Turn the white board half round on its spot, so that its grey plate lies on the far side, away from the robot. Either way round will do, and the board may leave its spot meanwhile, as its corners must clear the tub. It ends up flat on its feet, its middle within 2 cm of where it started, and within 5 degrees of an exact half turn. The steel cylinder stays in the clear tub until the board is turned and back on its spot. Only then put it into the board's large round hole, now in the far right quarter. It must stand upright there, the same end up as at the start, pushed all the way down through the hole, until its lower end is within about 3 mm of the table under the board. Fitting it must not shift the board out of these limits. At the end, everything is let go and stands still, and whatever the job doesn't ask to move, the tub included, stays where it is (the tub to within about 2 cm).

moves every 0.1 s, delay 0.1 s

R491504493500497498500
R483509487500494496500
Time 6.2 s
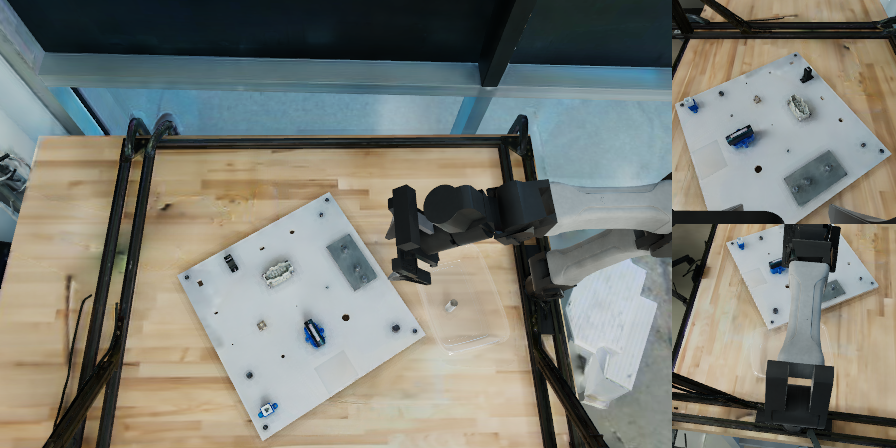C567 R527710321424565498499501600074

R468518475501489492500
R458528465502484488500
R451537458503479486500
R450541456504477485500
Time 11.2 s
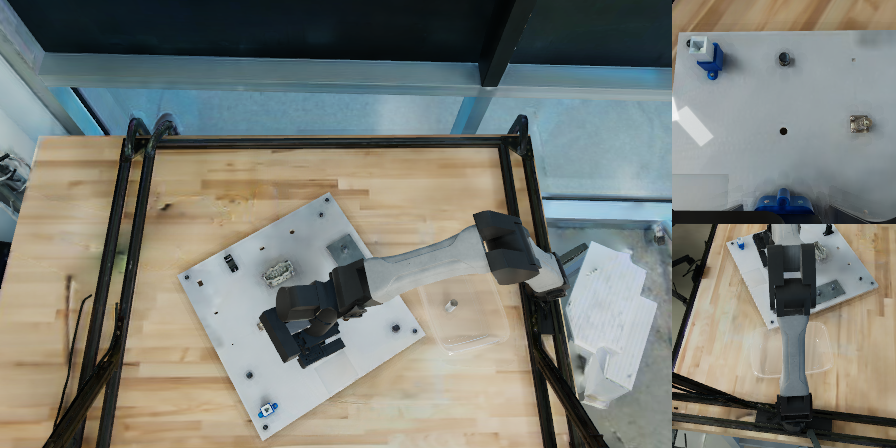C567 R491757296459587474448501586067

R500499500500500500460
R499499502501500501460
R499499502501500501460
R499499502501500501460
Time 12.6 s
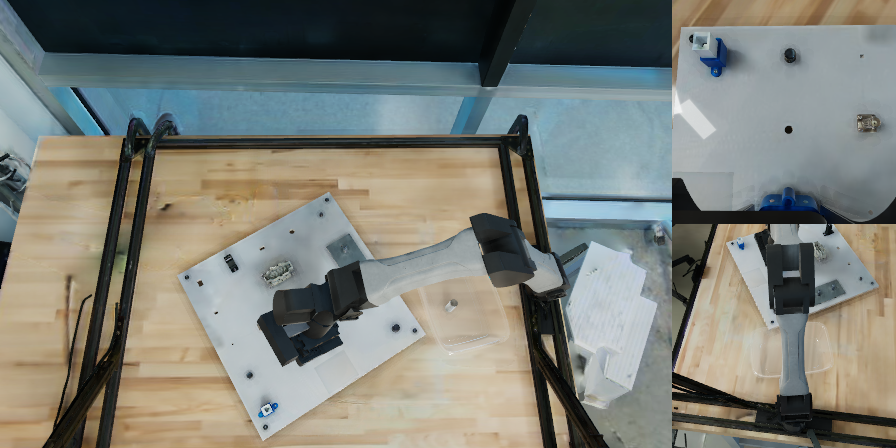C567 R492757295462589475448502585054

R499480499493501500490
R499480499493501500490
R499480499493501500490
R499480499493501500490
R498481498494501501490
R498484497495501502490
R498487497496501502490
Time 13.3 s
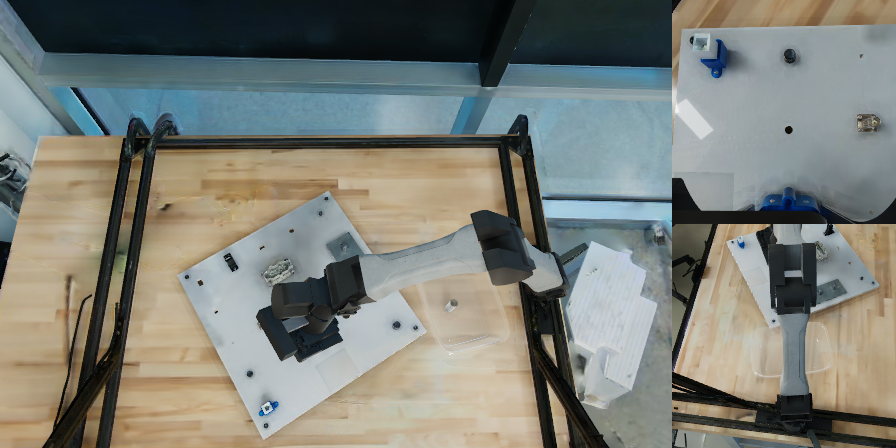C567 R492755296464589472447506585054

R498489496497501502490
R498489496497501502490
R498490497498501502490
R498490497498501502490
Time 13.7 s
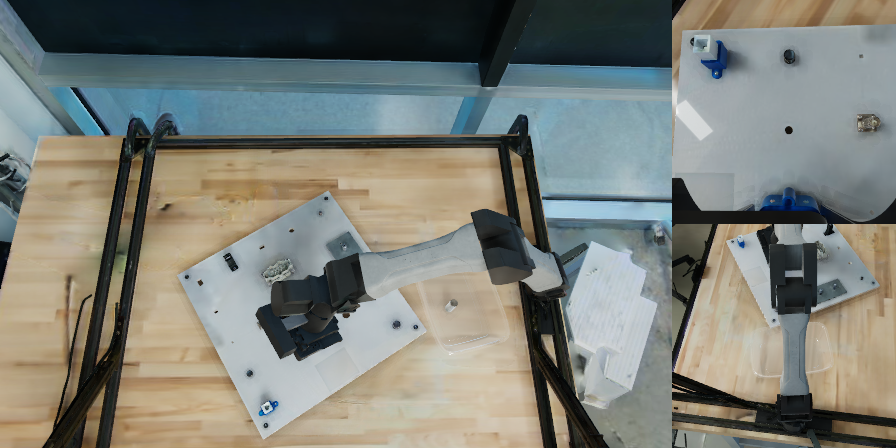C567 R492755296464589471448507585054

R498491497
R498491497
R498492497
R498492497
R498492497
R498492497
R499493497
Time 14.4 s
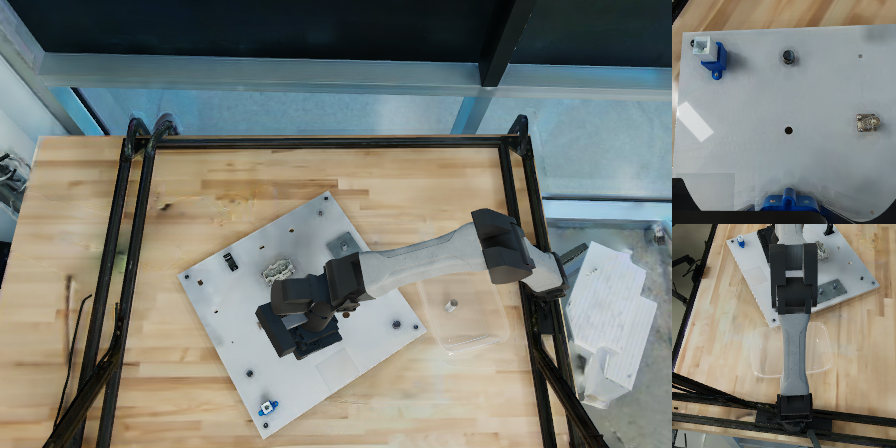C567 R492754296464588470448508585054

R498493498
R499494498
R498495499
R498496499501499503490
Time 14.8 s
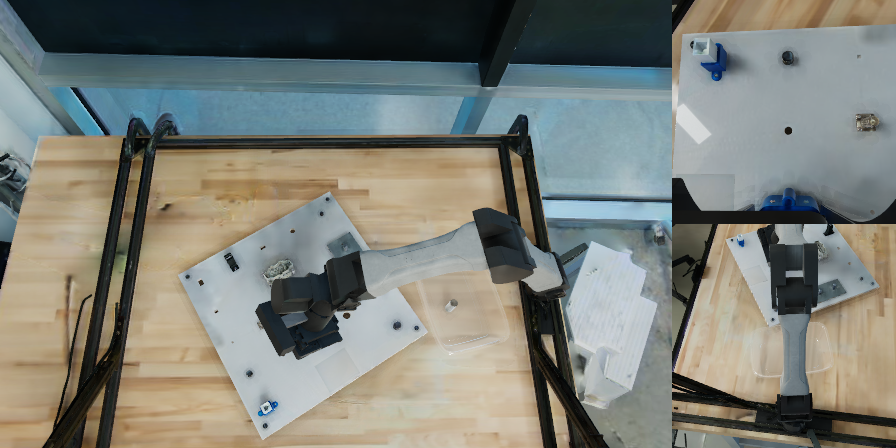C567 R492754295464588469450509586054

R497497500502499503490
R497498501502499503490
R497498502502499503490
R497499502502499503490
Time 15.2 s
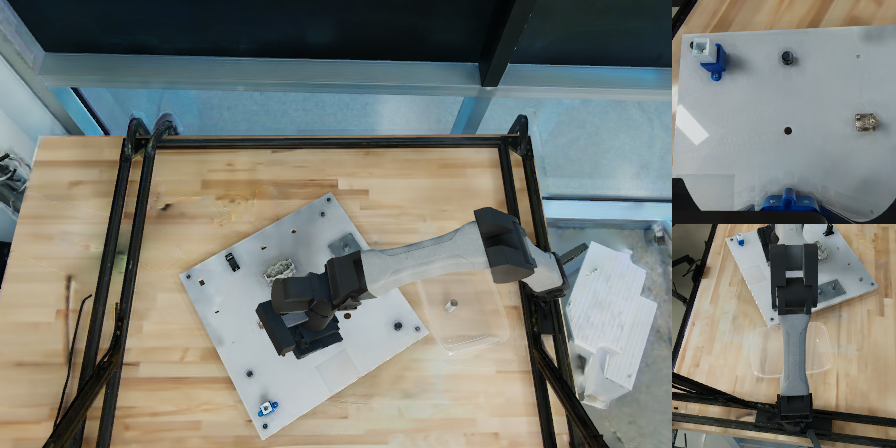C567 R493753295464588469450510586054

R497499502502499503490
R497499502502499503490
R496500502502499502490
R495501502502499502490
R495501502502499502490
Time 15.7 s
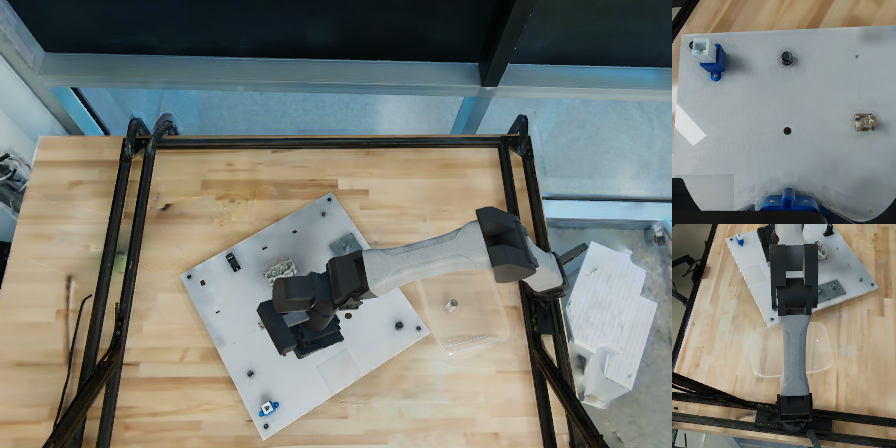C567 R493753295464588469450510586054

R495501502502499502490
R486501499502494502490
R477500495502488502490
R469500491501482502490
R462506487500478503490
R468511489500471505490
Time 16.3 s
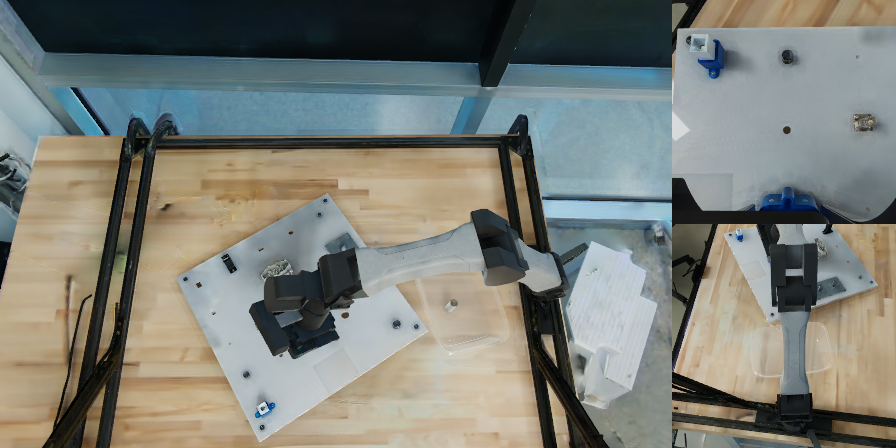C567 R490749295467589468447511584053

R479512493500467505490
R495511499500465504490
R504509503499464503490
R510509506498463502490
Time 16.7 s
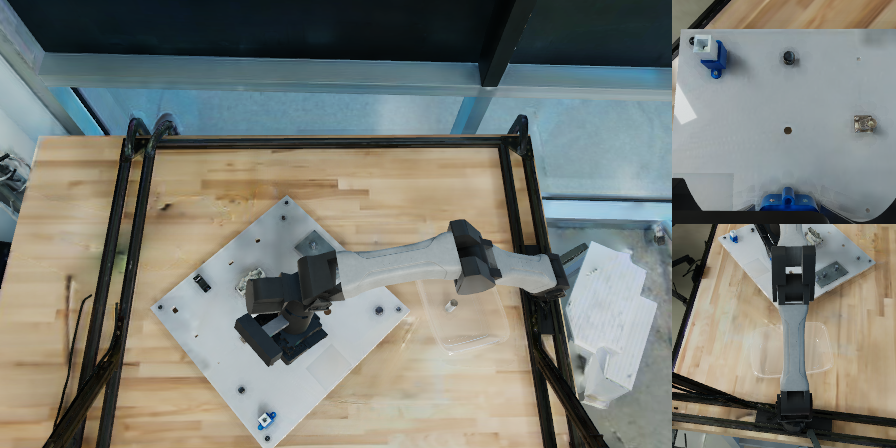C567 R486750294474589462429509570053

R513508506497463502490
R517508506496463503490
R521509506496462503490
R528508506495462502490
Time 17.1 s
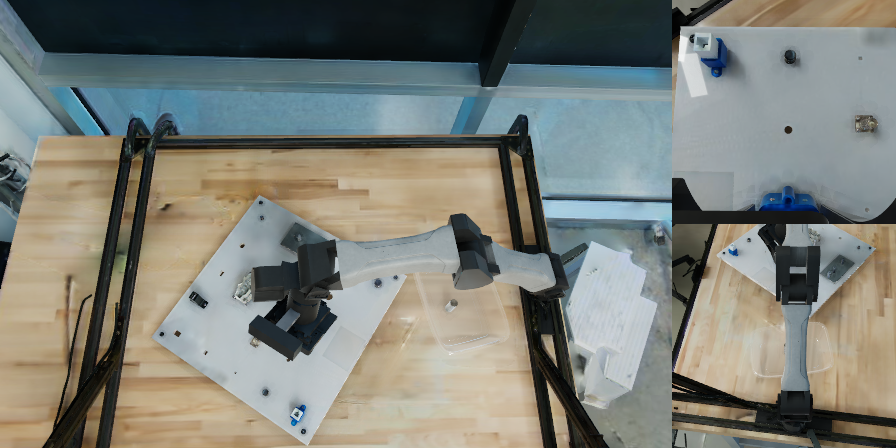C567 R490751299484590459414508550053

R535504503494461500490
R541500500492461498490
R544497498491461496490
R545497498491461496490
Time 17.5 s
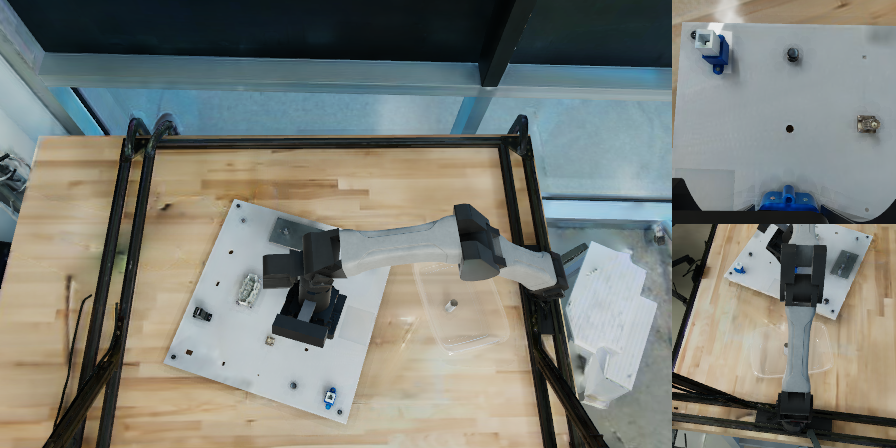C567 R496753306494591459403505525053

R544498499491462495490
R540499500490462496490
R536499500490462497490
R530505496490471496490
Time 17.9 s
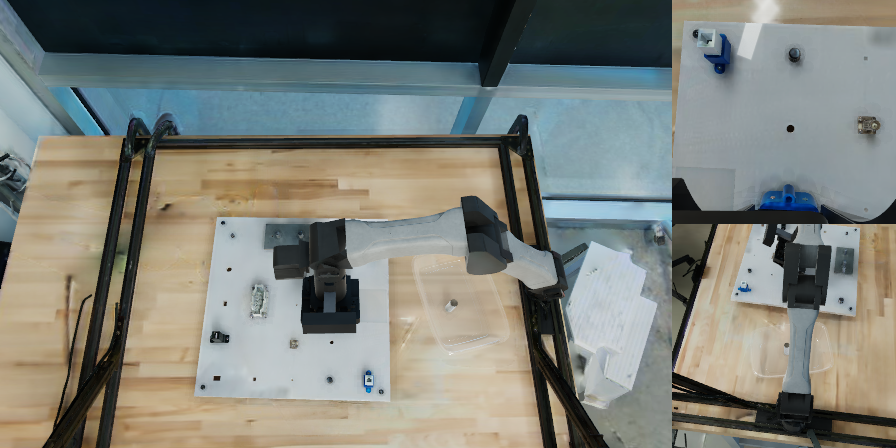C567 R503752311506591459400505496054

R525510491491479494490
R521512487491486496490
R518513486491489499490
R518512486491491498490
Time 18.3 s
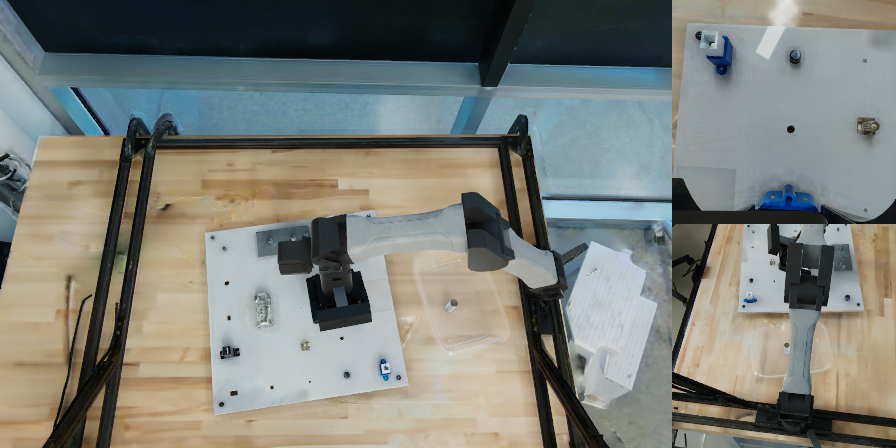C567 R505754313509591458402502482054

R517509486491491496490
R517506486492492495521
R518506486492492494521
R518506486492492494520
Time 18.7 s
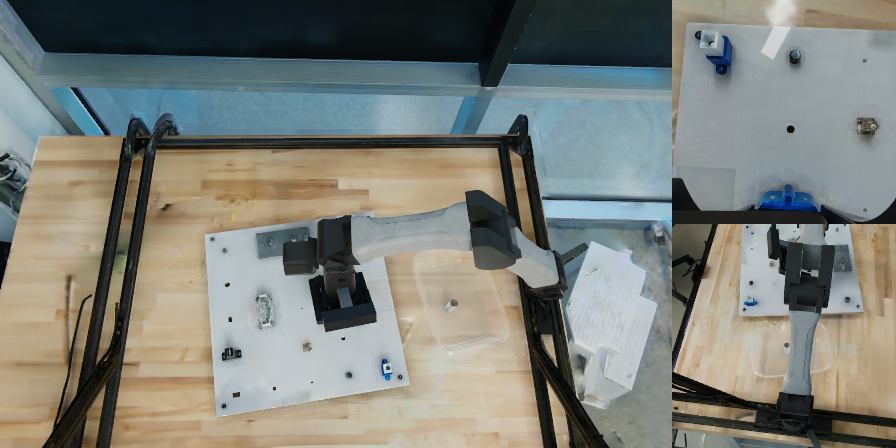C567 R505754312506590457402497480063

R521518491495495489500
R523540496498496482500
R525551500500498479500
R523549502501499480500
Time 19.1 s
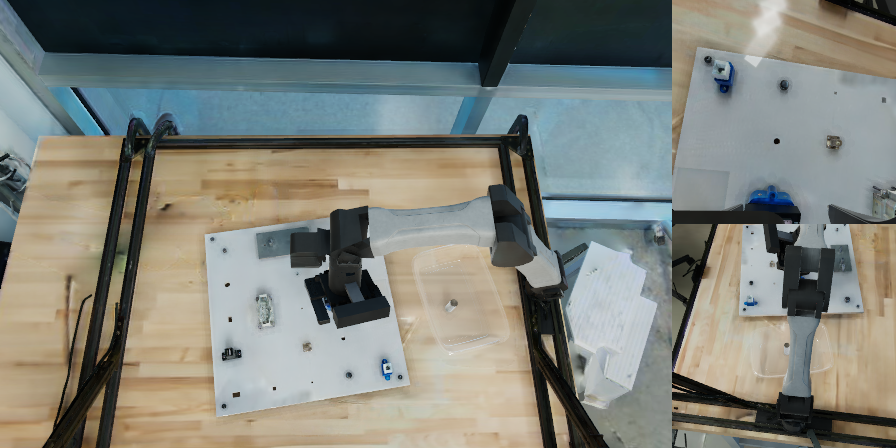C567 R505745309501588452404487474074

R518541502501500484500
R513517502501500488500
R507493502501501493500
R501473501500501500500
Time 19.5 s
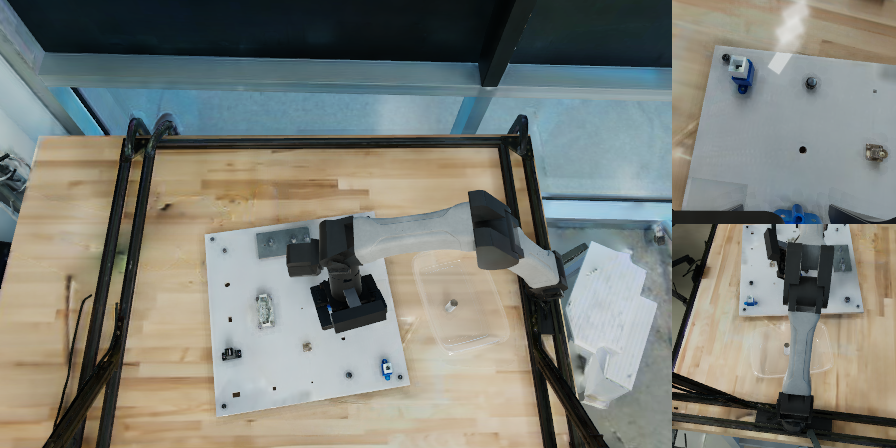C567 R510753309514587452404501473074

R496461501499501507500
R497470501499501506500
R498476501500501505500
R496482501500501505500
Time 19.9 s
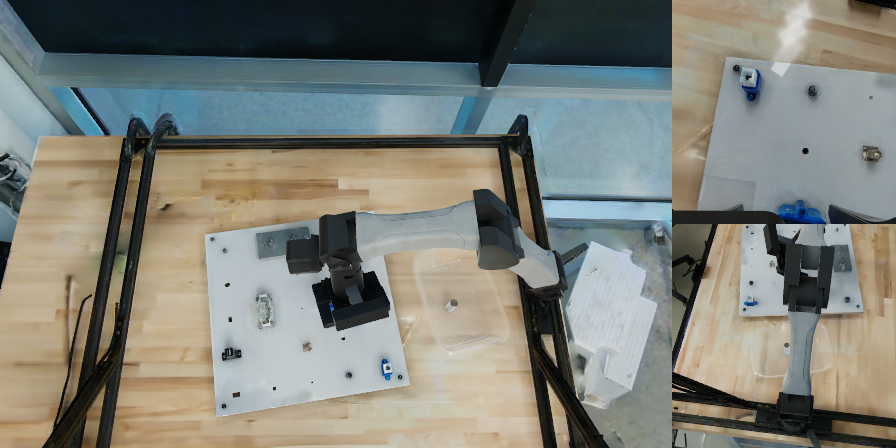C567 R511748308514586452404501473074

R494486502500501505500
R493486502500501505500
R493486502500501505500
R494487501500501505500
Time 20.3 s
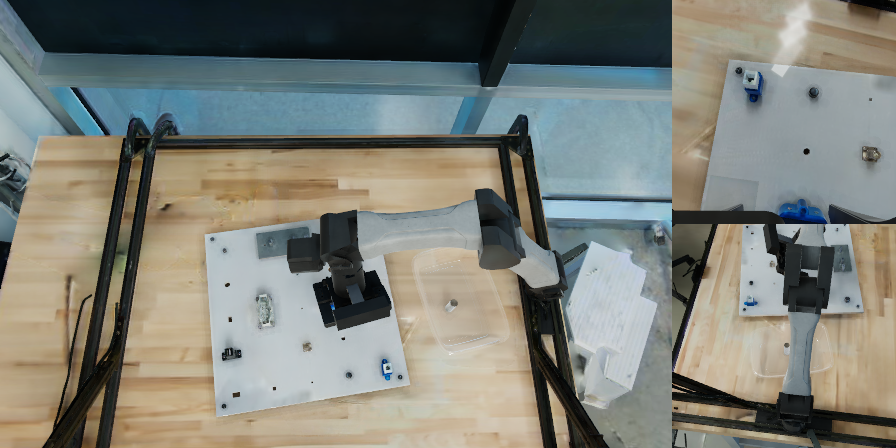C567 R511747308514586452404500473074

R496490501500500504500
R497495501
R498500501
R499503500
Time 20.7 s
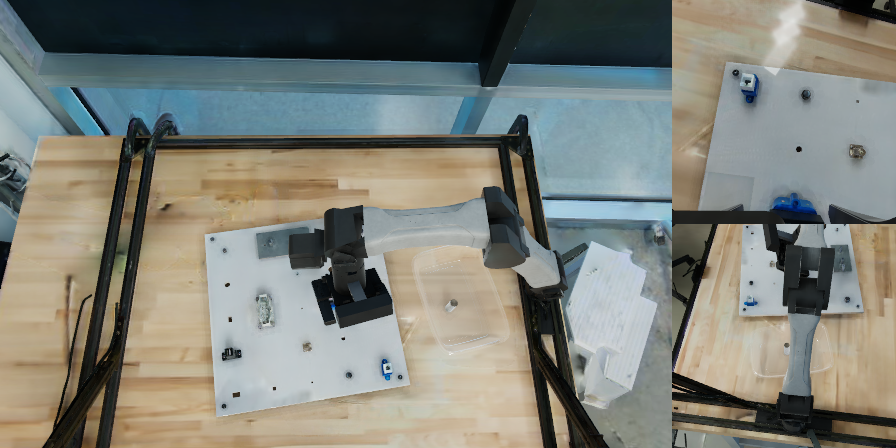C567 R510743308510587451404496473074

R499504500
R499504500
R500503501
R500503500
R500503500
R500503500
R500503501
R500503501
R499503501501509499500
R498502501501518499500
R498501502501534499500
R497495503501546500500
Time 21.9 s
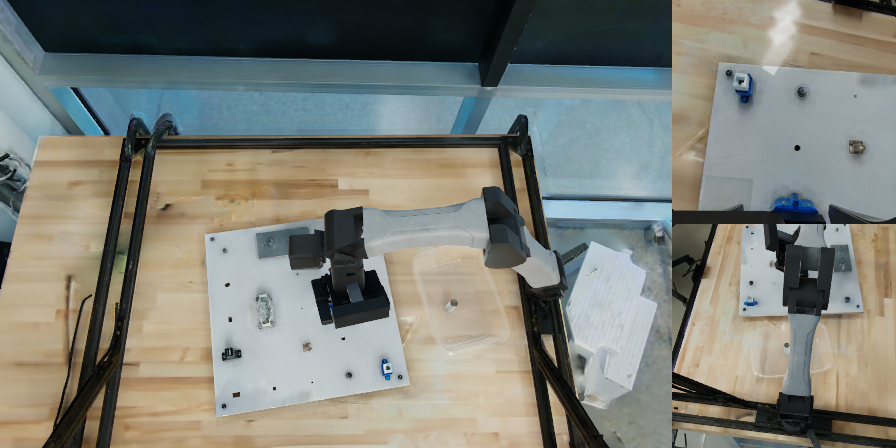C567 R510745308508587451402499482074

R491487503502557502500
R484484504503564504500
R482488505503569504500
R484493505502572502500
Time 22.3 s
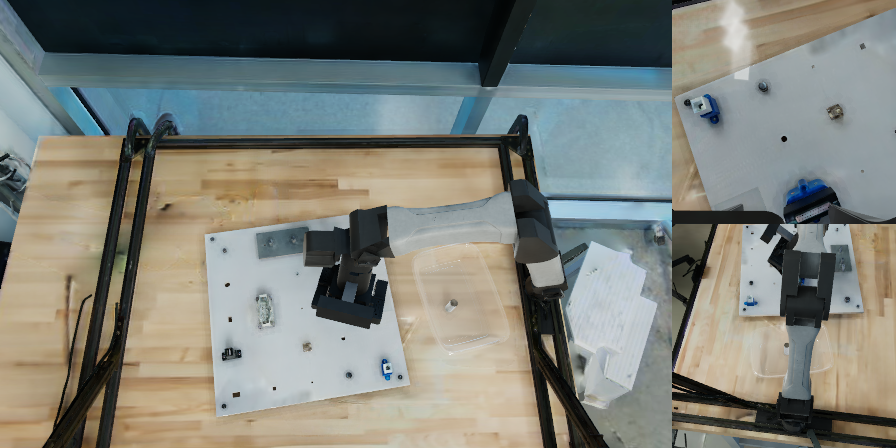C567 R510743310485589456405500532074

R485496506501573501500
R485496508500574502500
R487496510500575502500
R490496510500575502500
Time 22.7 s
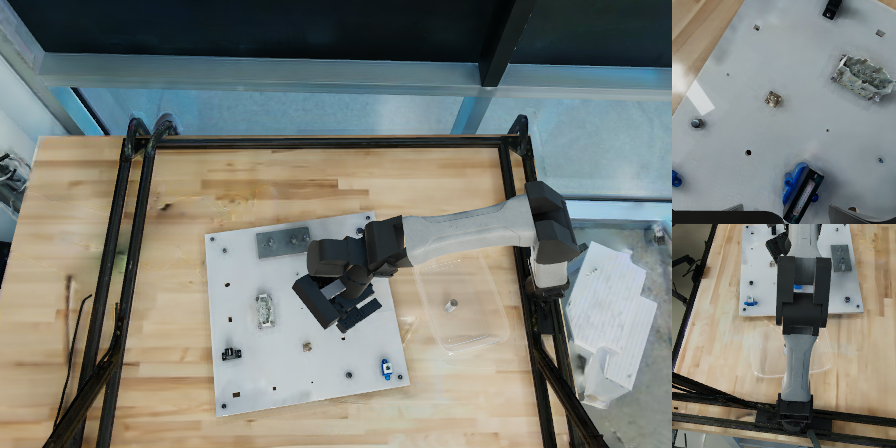C567 R507744311464591477445499584074

R493496510500575503500
R494498510500575503500
R494499509500575503500
R495502510500575502500
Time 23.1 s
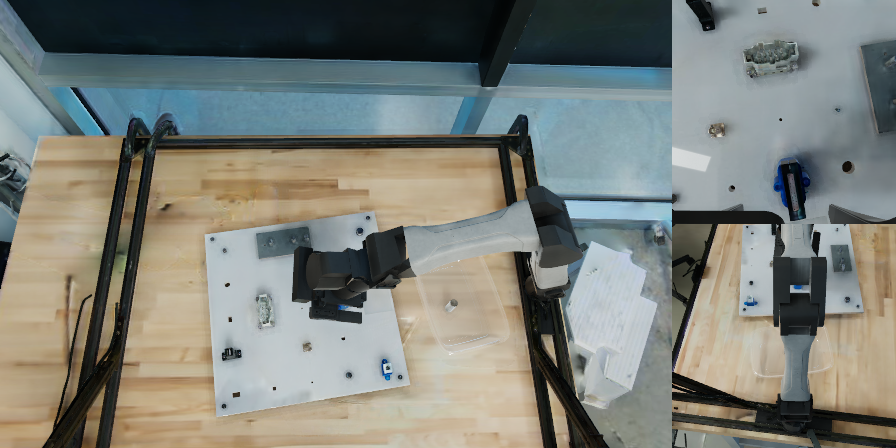C567 R505743312457590506511499599074

R500508510500575500500
R506513511500575497500
R510513510501569497500
R512511510501562497500
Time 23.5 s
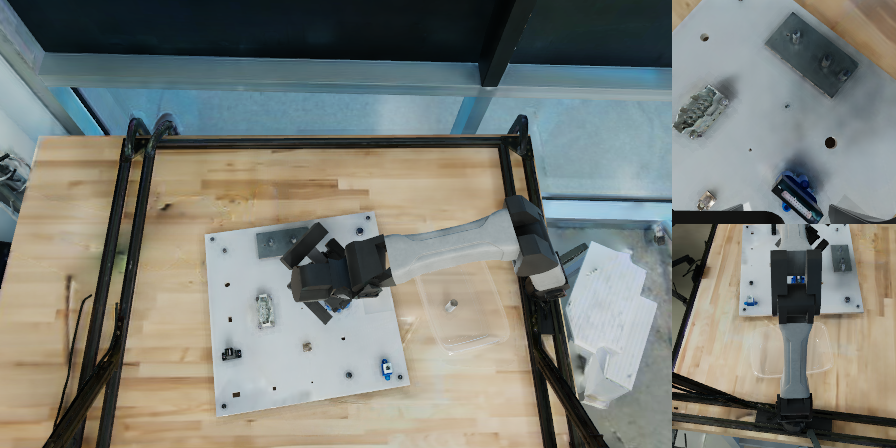C567 R501743313469590530572502569074

R514508509502550497500
R513506507502540497500
R512505506502529497500
R511506505502521497500
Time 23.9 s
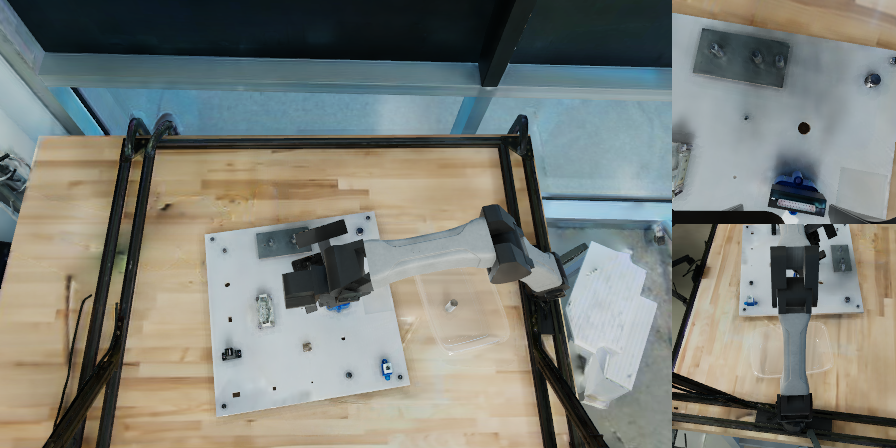C567 R502744315487591540596501529074

R509506504503513497500
R506505504503508498500
R503505504503505498500
R502504503502503499500
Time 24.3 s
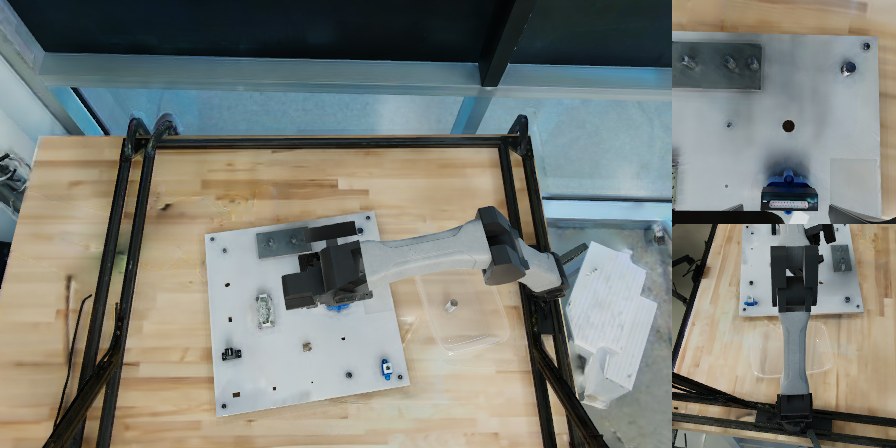C567 R504744315493591541599500517074

R502505502502502499500
R502504502
R502504502
R502504501
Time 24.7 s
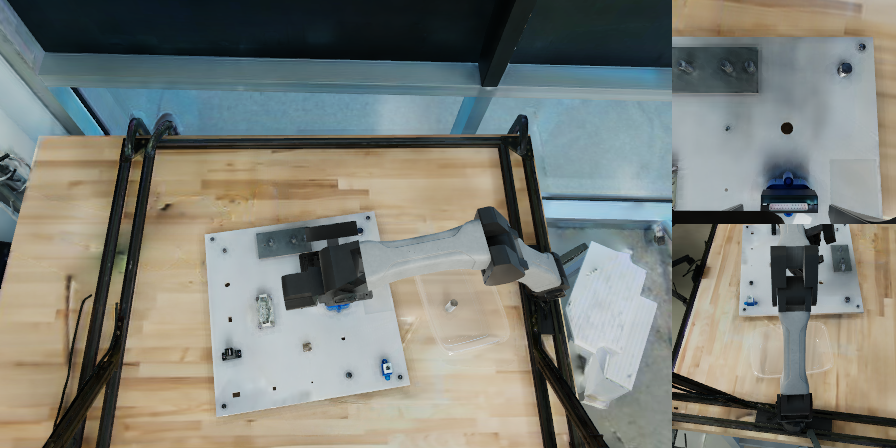C567 R504744316494590543599500514074

R502504500
R502502500
R502502499
R501501499
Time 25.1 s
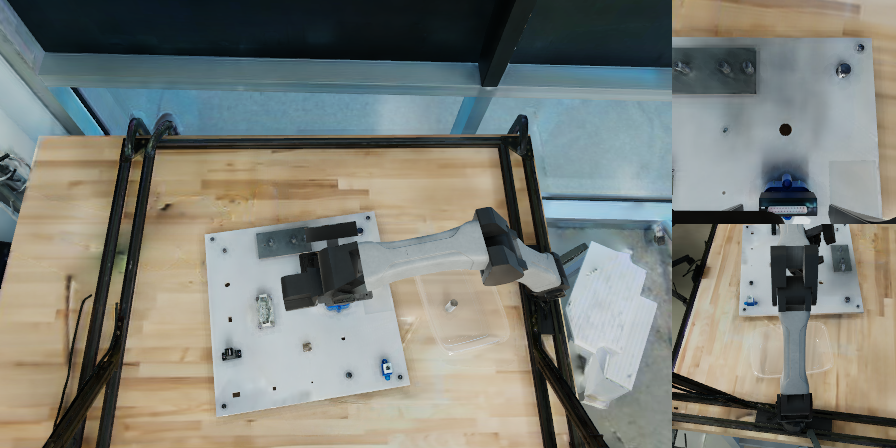C567 R504745316494590543599499514074

hold
hold
hold
R500509500
R500516499
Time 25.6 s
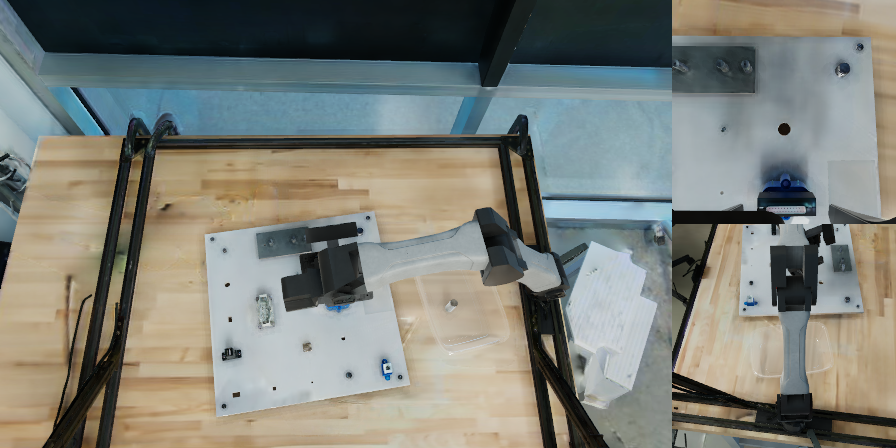C567 R504746316495590543599499514074

R498520499
R494512498499500503500
R490509498499500505500
R491508498499500505500
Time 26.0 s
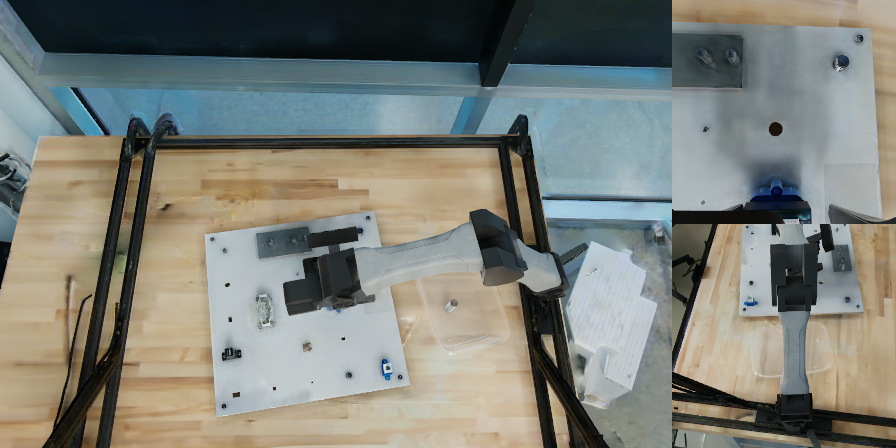C567 R506752316498590544599495514074

R493508498499500504500
R493507499499500504500
R492505498499500504500
R492505499499500504500
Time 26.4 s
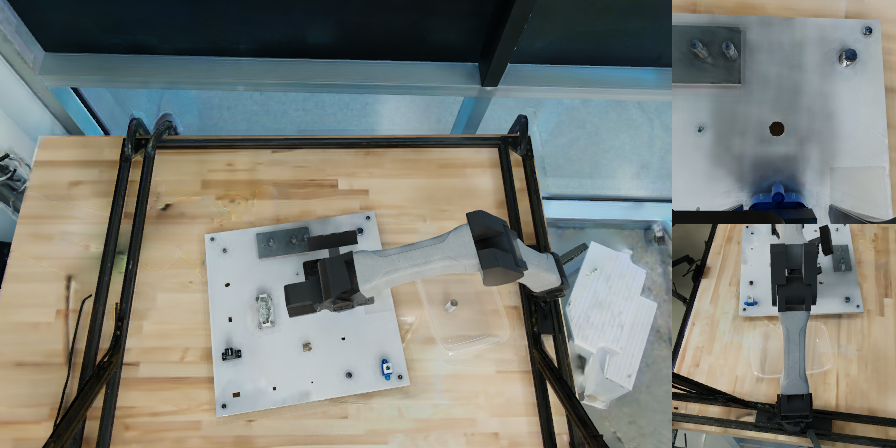C567 R506755316498590544599496514074

R493505499499500504500
R494503499499500503500
R494500499
R493497499499500503500
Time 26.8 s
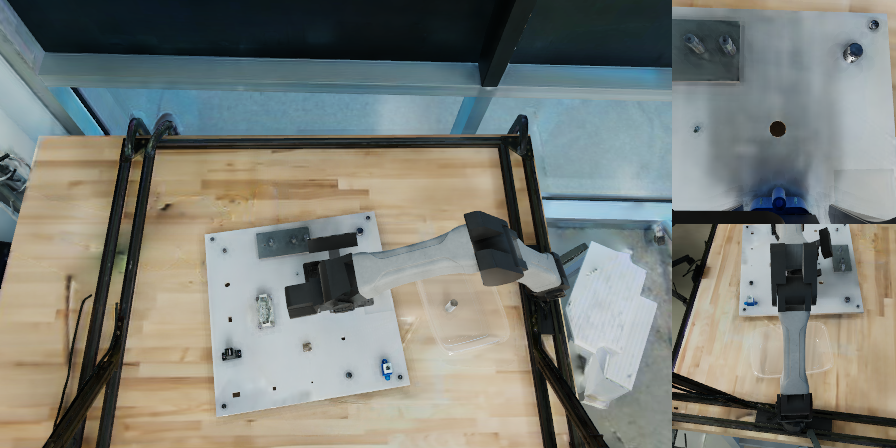C567 R506758316497590544599496514074

R493497499499500503500
R493497499499500503500
R493497499499500503500
R494497499499500503500
R495497499
R496497499
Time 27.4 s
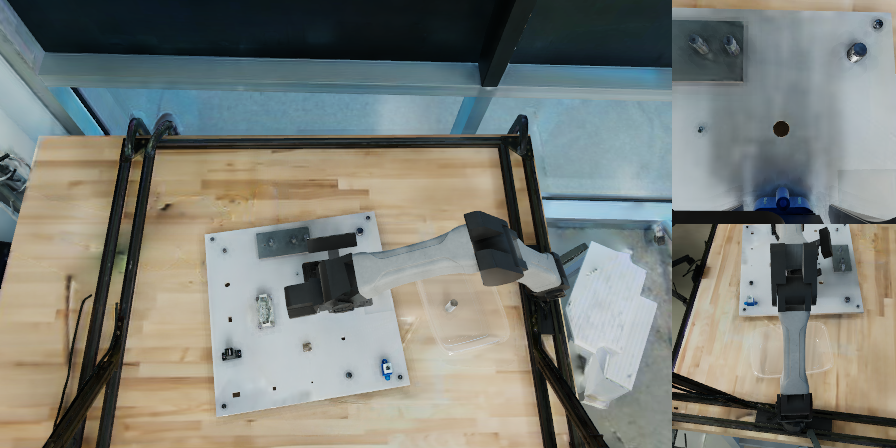C567 R505758316496590543599498514074

R498497500
R499497500
R499497500
R499498500
R499498500
R499498499
R499498499
R500498499
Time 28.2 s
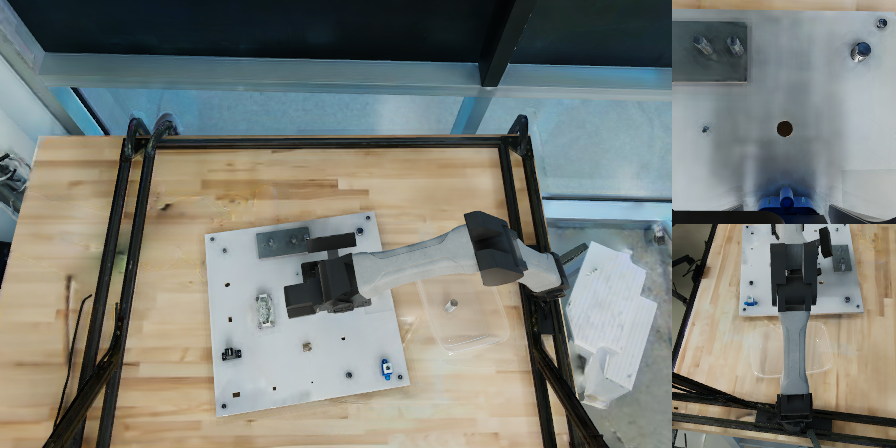C567 R504758316495590543599499514074

hold
hold
R501499500500500500460
R501499500500500500460
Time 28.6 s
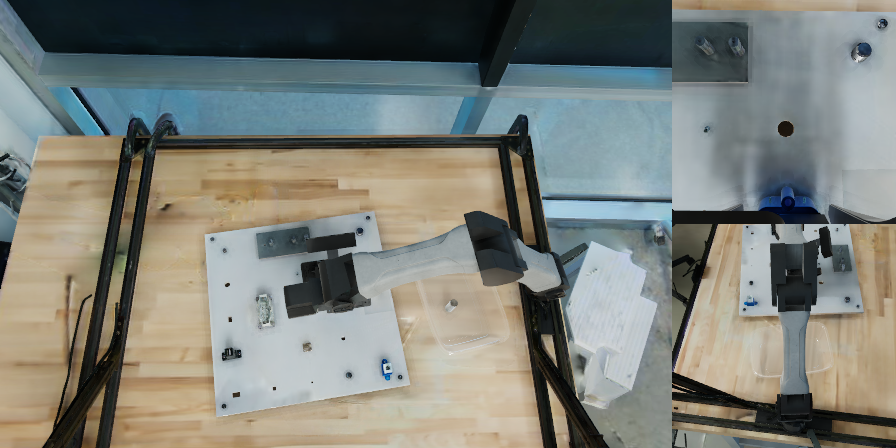C567 R504757316495590543599499514067

R501499500500500500460
R500499500500500500460
R500499500500500500460
R500499500500500500460
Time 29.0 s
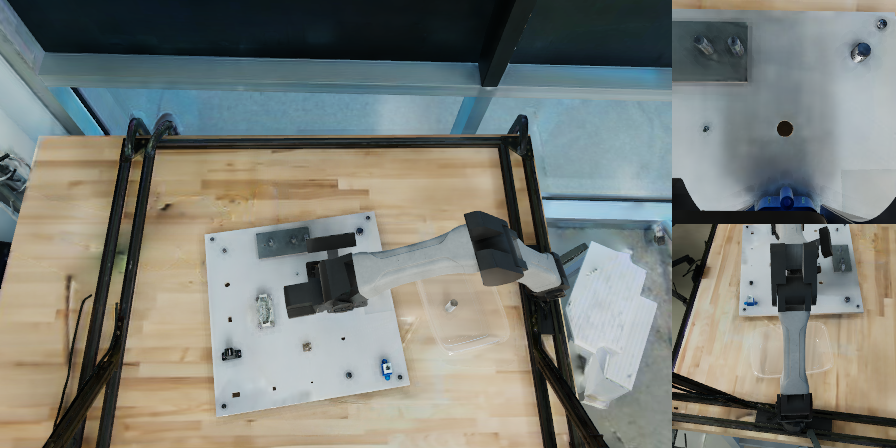C567 R504757316495590543599499515054

R500494500
R500489500500500499490
R500480500500500498490
R499471500501500498490
R500472501501499498490
R501475502502499498490
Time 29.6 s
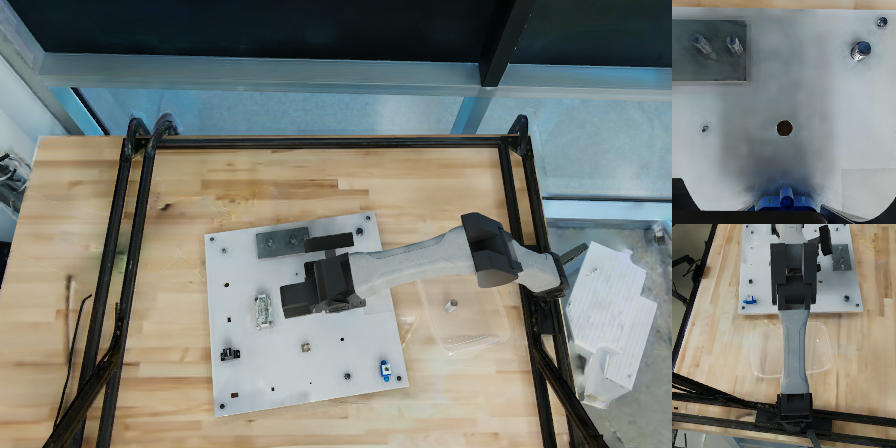C567 R504756315498590543599496514054

R501481502
R501485502502499498490
R501489502
R501489502
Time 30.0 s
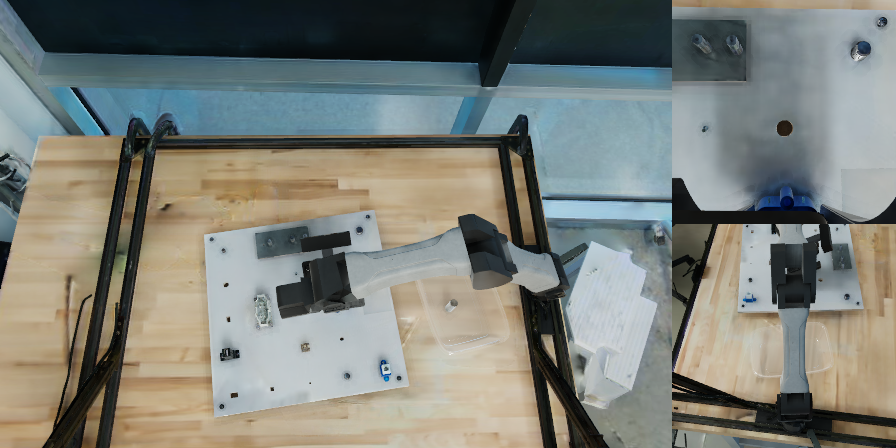C567 R504755315500590543599494513054

R502490503
R502489503
R502490503
R502490503
R502489503
R502490503
R502490503
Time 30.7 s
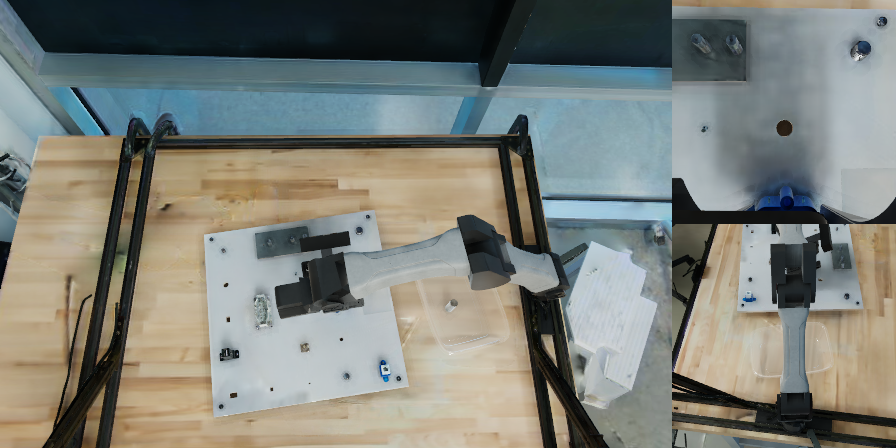C567 R503755315500591543599494513054

R502491503
R502491503
R502492503
R502492503
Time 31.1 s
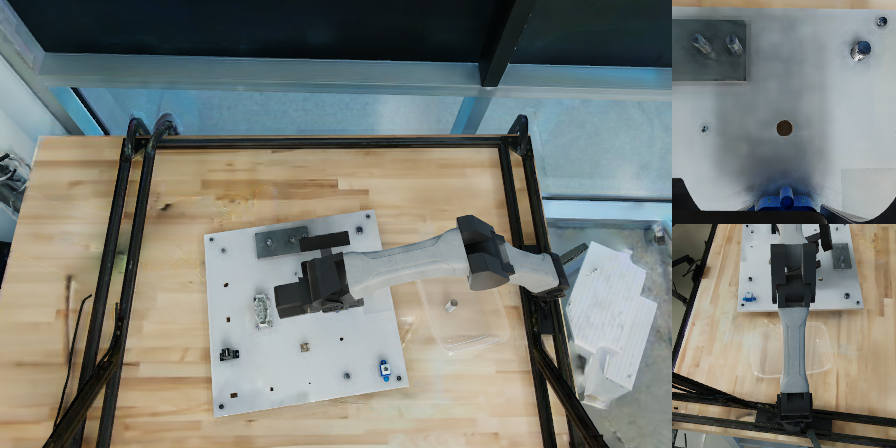C567 R504754315500590543599493513054

R501494502
R501494502
R501495502
R501495501
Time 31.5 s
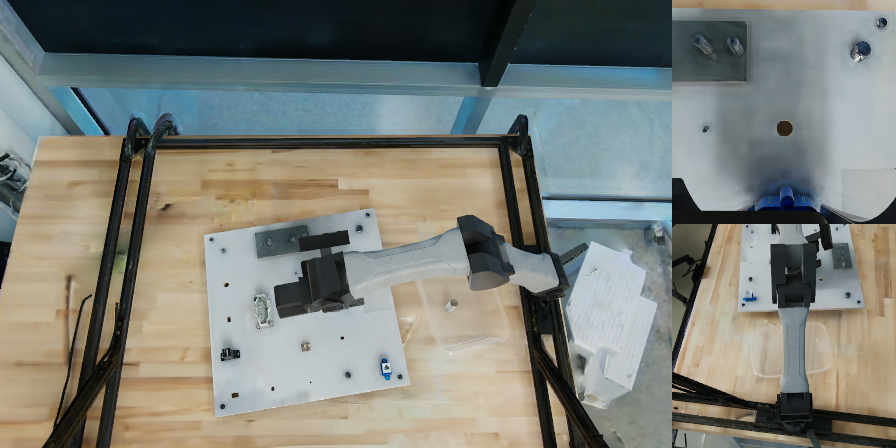C567 R504754315500590544599493514054

R501496501
R501496501
R501496501
R501496501
R501496501
R501496501
R501496501
R501497501
R501497501
R501497501
R501497500
R501498500
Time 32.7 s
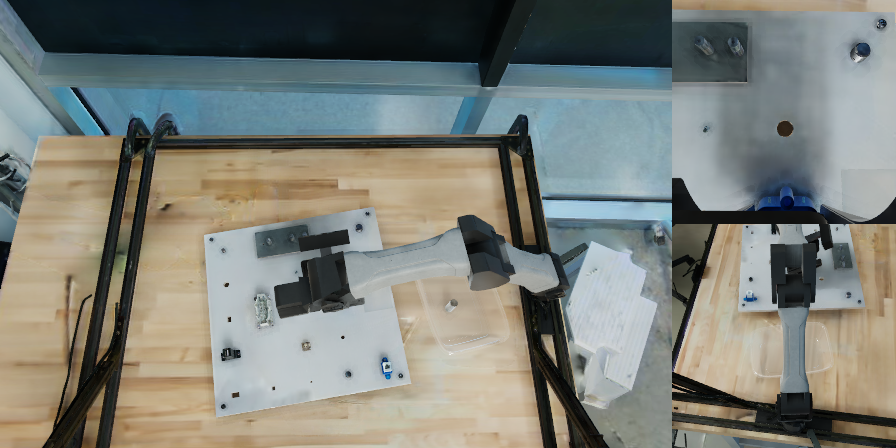C567 R504753316500590544599492515054

hold
hold
R499501498
R498502498
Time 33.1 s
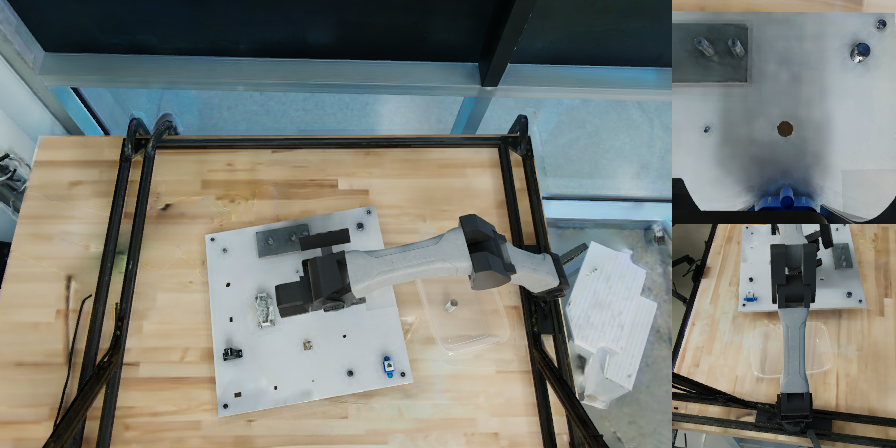C567 R504752316501589545599492515054

R498502498
R501502496499493501490
R504502494499485501490
R495501492499477500490
R483500489499470499490
R466503490498466500490
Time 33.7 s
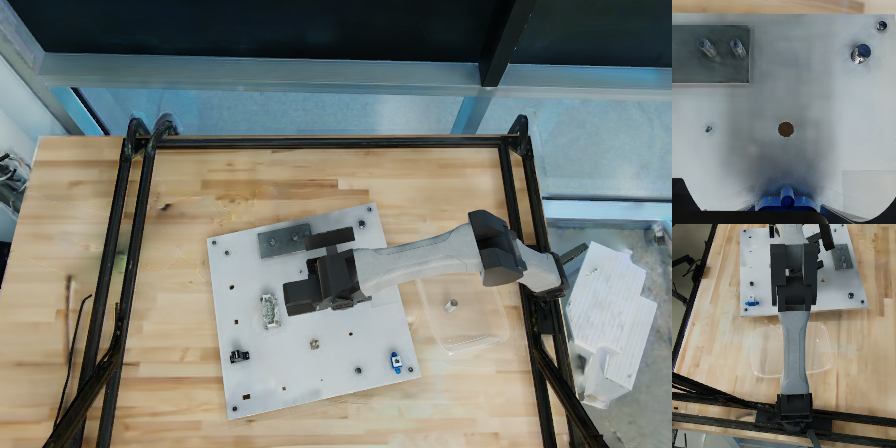C567 R507752317497589546597492522054

R455506491497463500490
R449508494496462500490
R444514497496463501490
R445518499495465503490
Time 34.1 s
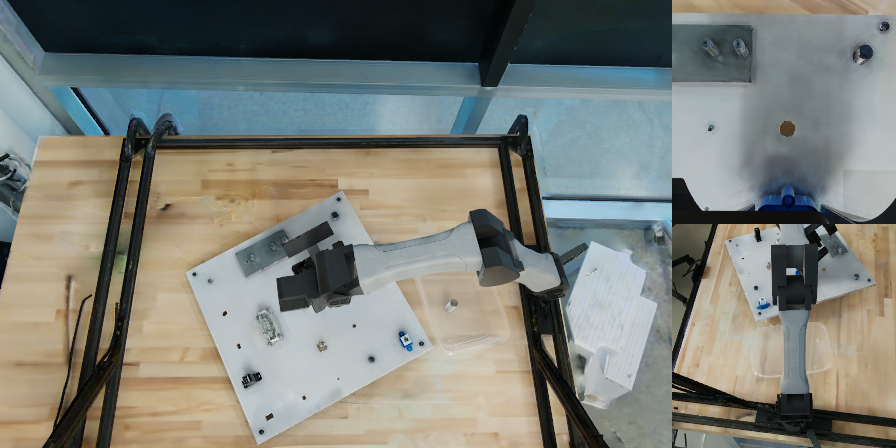C567 R502748318488589544586487549053

R447519500495466504490
R452519501495465504490
R455518502495464503490
R459518500495463503490
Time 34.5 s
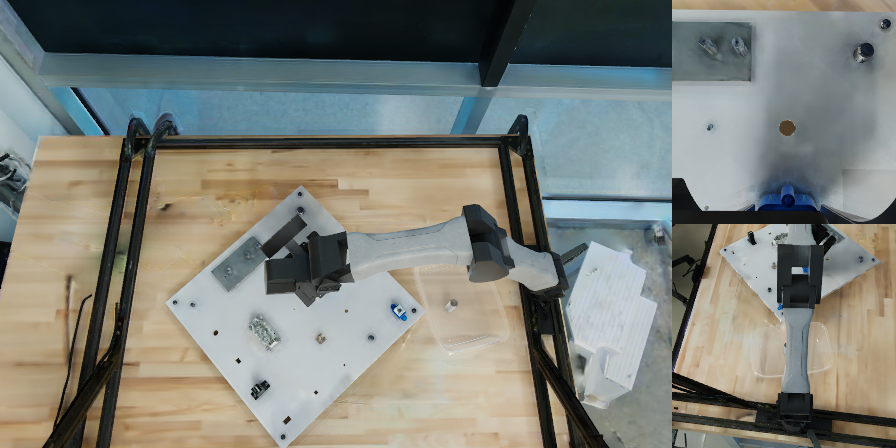C567 R494748323478590538571488569053

R462518499495462503490
R466519498495461503490
R470519497494461503490
R474517497495460503490
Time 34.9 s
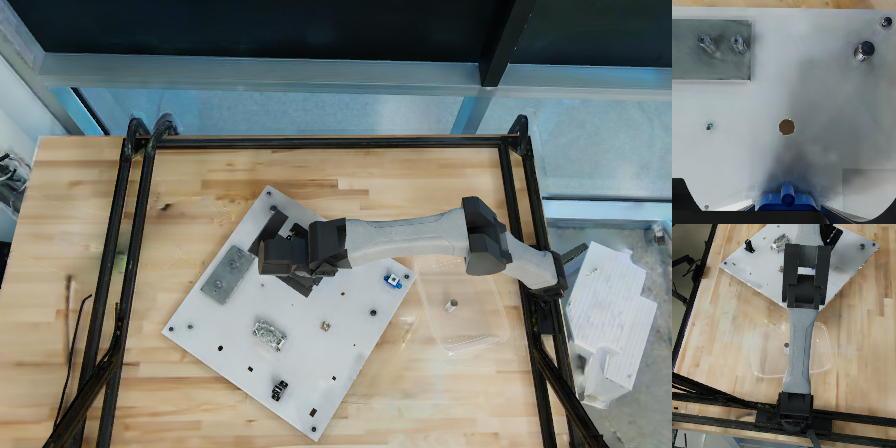C567 R490749328470590530552489585053

R479514498496458502490
R483512496497456501490
R485508494497455501490
R483504493498455503490
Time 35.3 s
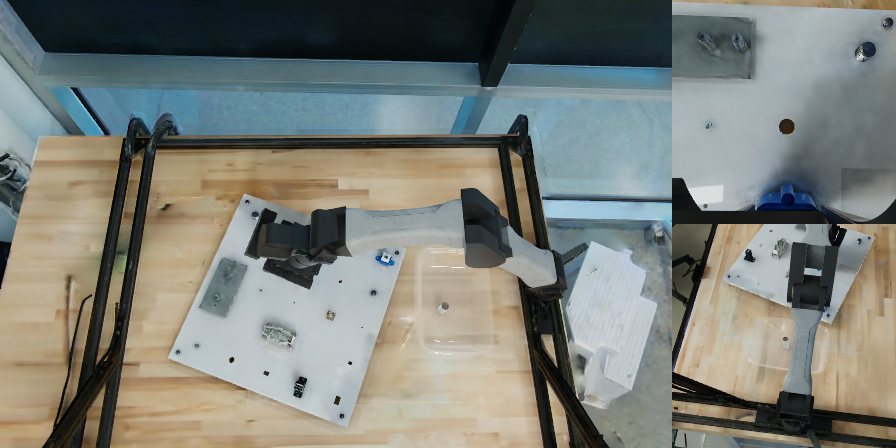C567 R487753331465592518530492595054

R479501494498455504490
R475500493498456505490
R471498493497457506490
R468498491497460507490
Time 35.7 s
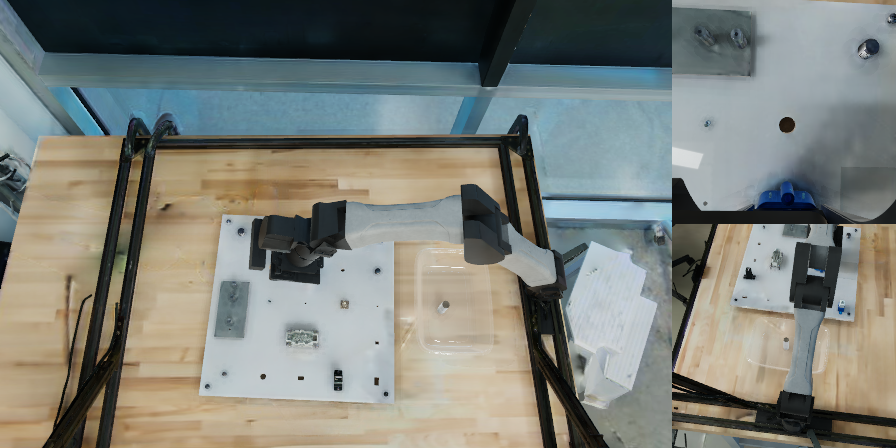C567 R488753332464593506498493600054

R465503489496463507490
R466511487495469506490
R468516483493471505490
R470517480492472505490
